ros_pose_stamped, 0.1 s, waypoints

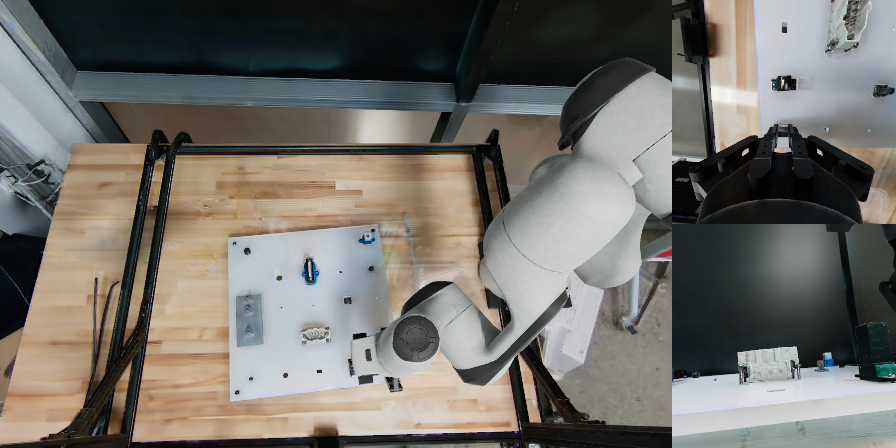R 327 215 57, -1 0 -100, 10 -99 0, 16. Camera 476 314 1041, -4 -40 -91, -100 2 4
pose: {position: {x: 0.3274, y: 0.2152, z: 0.0565}, orientation: {x: -0.999, y: -0.052, z: 0.003, w: 0.002}}
gripper: {position: 0.0157}

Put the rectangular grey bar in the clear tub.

pose: {position: {x: 0.3274, y: 0.2152, z: 0.0715}, orientation: {x: -0.999, y: -0.053, z: 0.003, w: 0.002}}
gripper: {position: 0.0001}
